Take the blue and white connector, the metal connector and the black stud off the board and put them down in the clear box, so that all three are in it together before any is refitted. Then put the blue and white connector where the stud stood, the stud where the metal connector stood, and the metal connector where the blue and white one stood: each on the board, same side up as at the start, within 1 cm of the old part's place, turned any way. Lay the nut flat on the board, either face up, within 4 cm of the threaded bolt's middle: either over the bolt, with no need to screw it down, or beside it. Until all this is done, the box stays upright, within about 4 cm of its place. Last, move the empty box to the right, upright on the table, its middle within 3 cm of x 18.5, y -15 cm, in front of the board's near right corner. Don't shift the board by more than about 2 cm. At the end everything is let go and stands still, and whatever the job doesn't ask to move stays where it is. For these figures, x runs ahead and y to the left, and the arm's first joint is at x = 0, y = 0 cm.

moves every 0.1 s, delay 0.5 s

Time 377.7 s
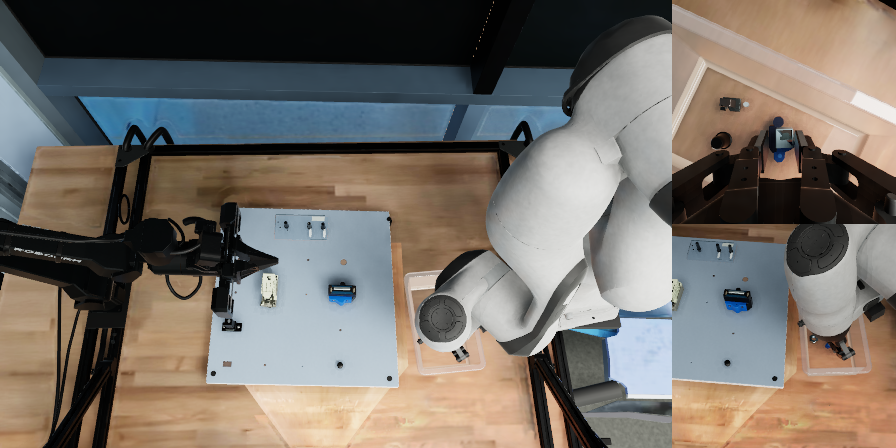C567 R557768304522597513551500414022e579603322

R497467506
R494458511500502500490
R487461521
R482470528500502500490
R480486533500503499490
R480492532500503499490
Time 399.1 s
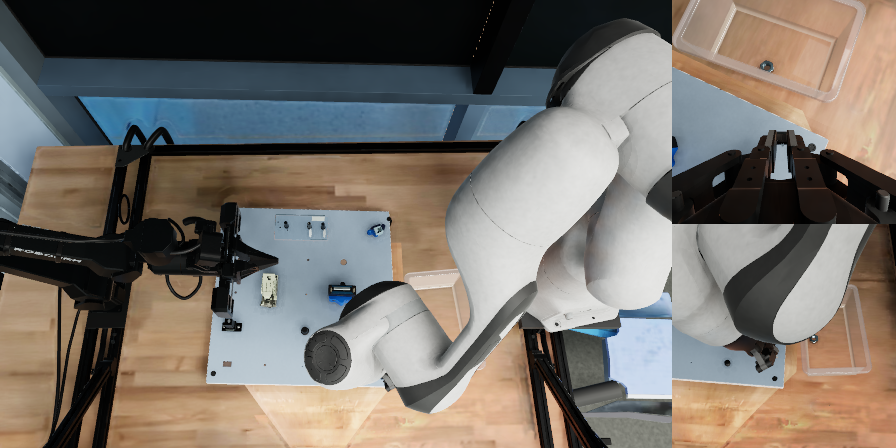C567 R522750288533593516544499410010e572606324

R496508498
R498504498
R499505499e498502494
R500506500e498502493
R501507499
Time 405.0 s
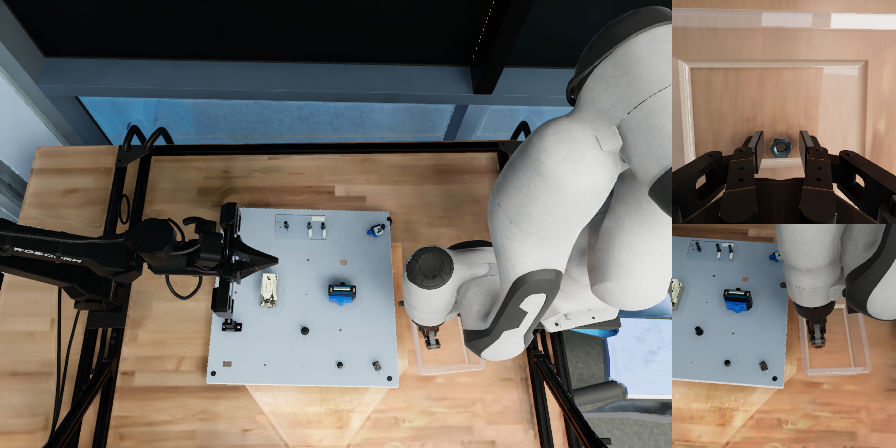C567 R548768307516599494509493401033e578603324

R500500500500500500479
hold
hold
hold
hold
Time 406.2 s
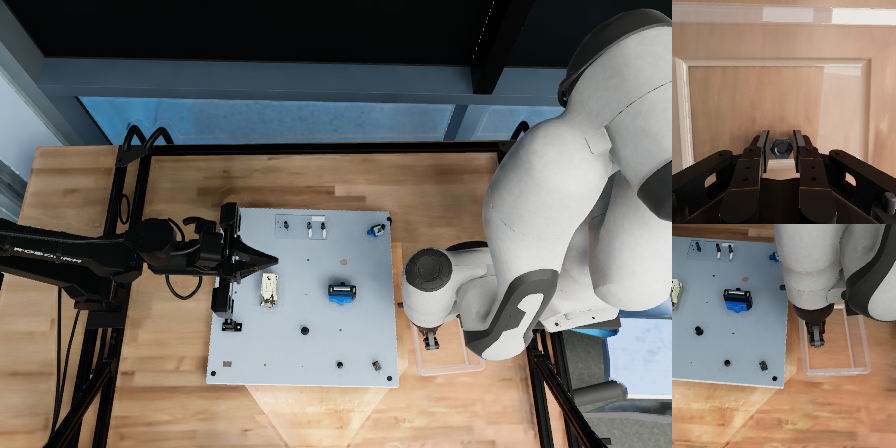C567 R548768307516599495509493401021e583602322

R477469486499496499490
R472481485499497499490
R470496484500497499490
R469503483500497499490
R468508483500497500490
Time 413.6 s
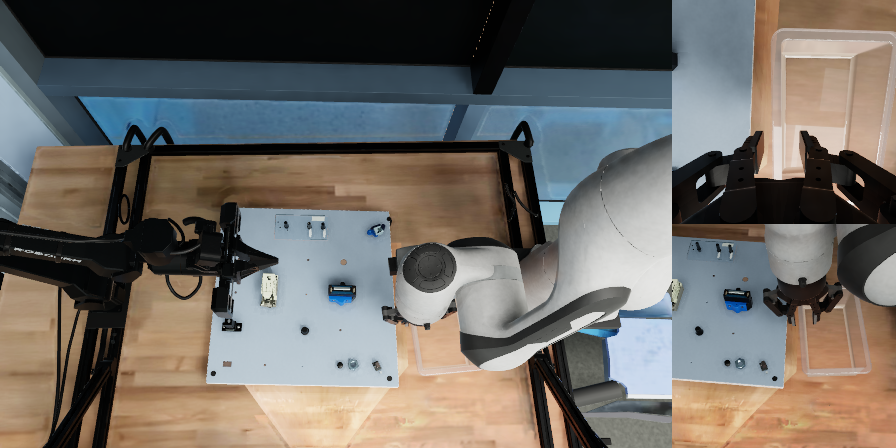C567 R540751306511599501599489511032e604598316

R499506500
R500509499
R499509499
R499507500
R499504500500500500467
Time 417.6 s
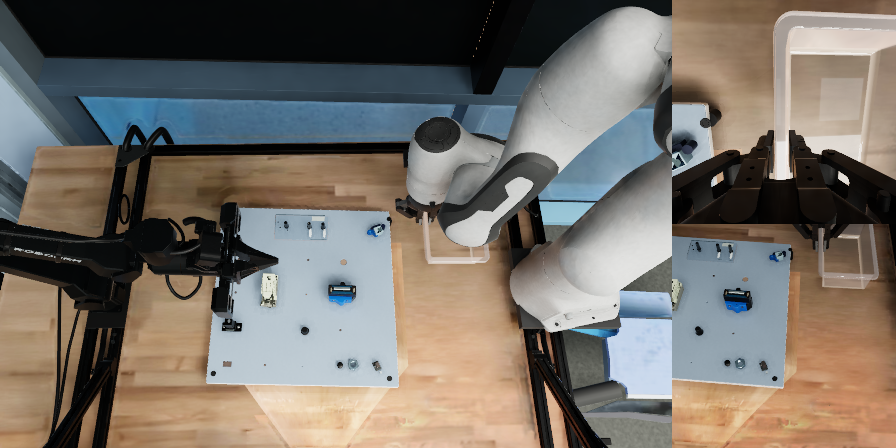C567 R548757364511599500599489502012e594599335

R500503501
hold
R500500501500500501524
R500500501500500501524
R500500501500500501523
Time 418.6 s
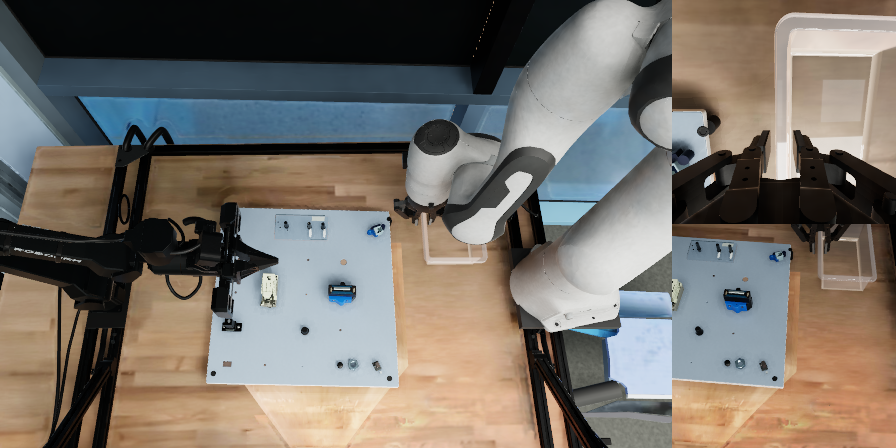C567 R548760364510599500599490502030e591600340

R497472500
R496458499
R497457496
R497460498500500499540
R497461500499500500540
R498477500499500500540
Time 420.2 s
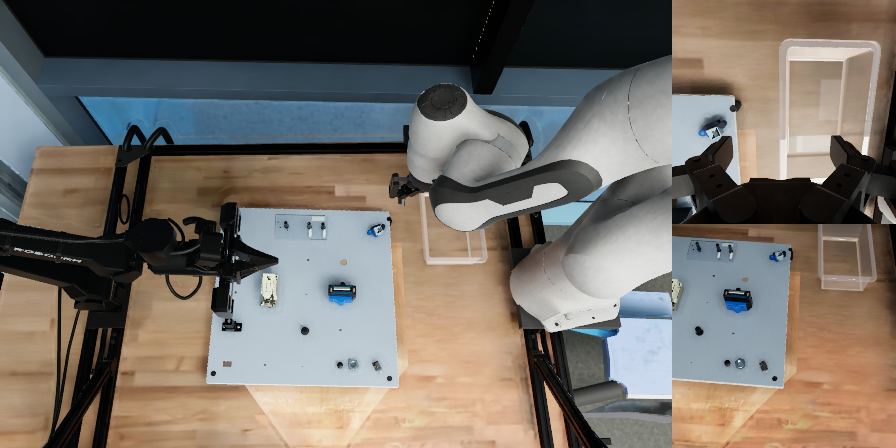C567 R545737364510599501599490502085e614597315

hold
hold
hold
hold
hold
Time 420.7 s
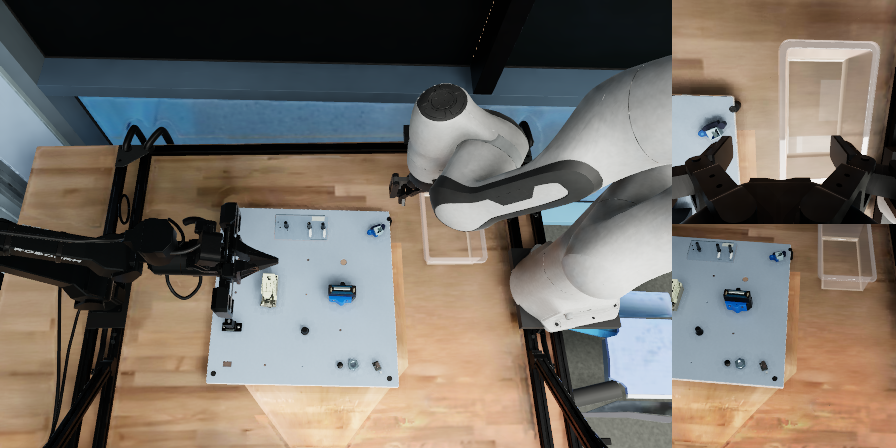C567 R546737364510599501599490502085e614597315

hold
hold
hold
hold
hold
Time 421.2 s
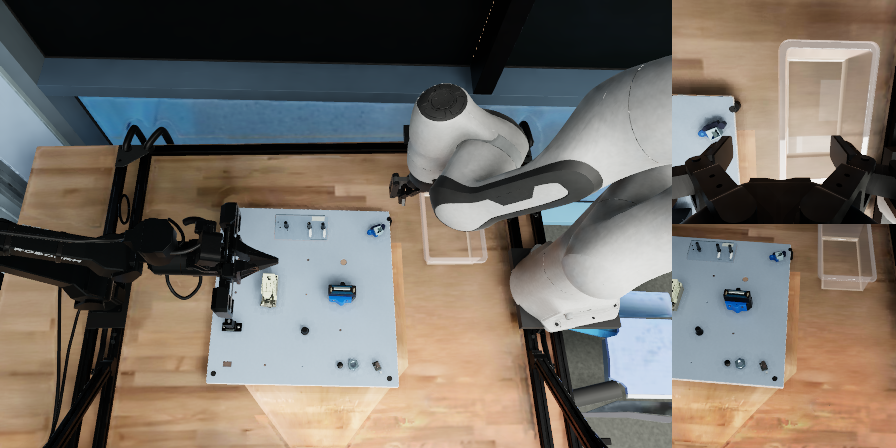C567 R546737364510599501599490502085e614597315

done
